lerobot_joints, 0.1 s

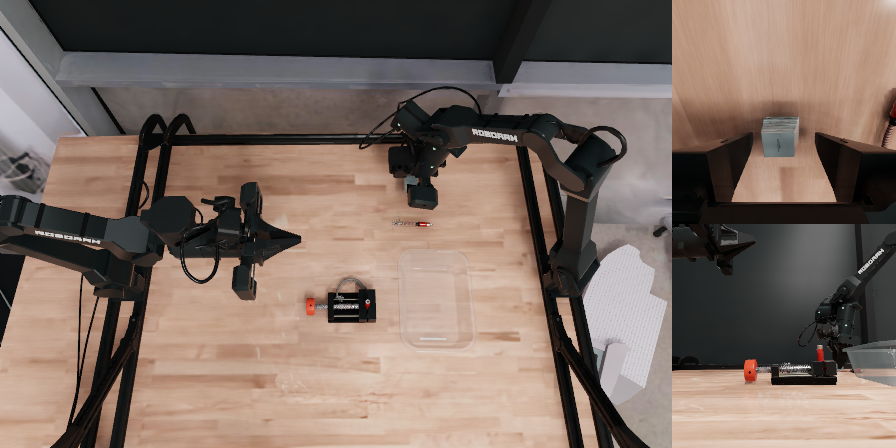R joints -42 113 72 -41 -7 -39, 300 -239 19, 20 -1 -98, 4 100 0, 56. Camera 474 311 1012, 0 -41 -91, -100 0 0
{"j1.pos": -41.7, "j2.pos": 112.7, "j3.pos": 72.4, "j4.pos": -40.8, "j5.pos": -7.5, "j6.pos": -38.8, "grip.pos": 70}

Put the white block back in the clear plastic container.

{"j1.pos": -41.7, "j2.pos": 113.5, "j3.pos": 72.7, "j4.pos": -40.7, "j5.pos": -7.4, "j6.pos": -38.9, "grip.pos": 18}
